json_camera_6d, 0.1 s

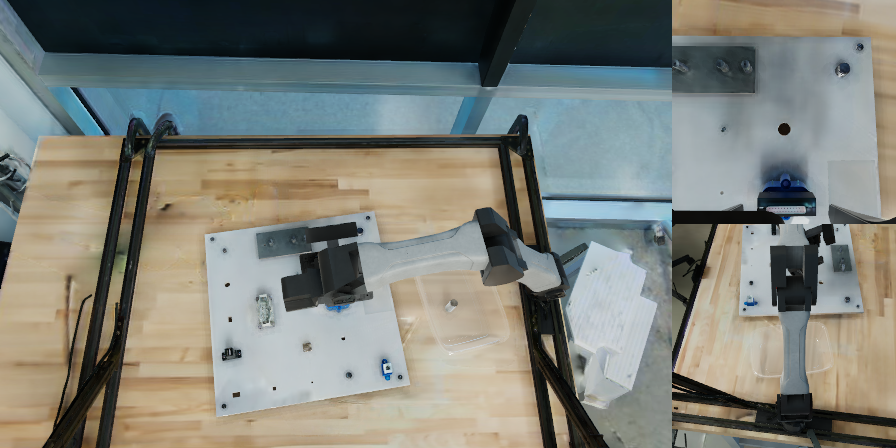R 3 138 1001, -6 -4 100, 99 -14 5, 74. Camera 1072, 1 -39 -92
{"arm": {"position": [0.003, 0.138, 1.001], "rotation": [-0.137, -0.989, -0.052, 0.989, -0.140, 0.050], "gripper": 0.074}}

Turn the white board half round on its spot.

{"arm": {"position": [0.003, 0.145, 1.015], "rotation": [-0.140, -0.989, -0.050, 0.989, -0.142, 0.050], "gripper": 0.074}}
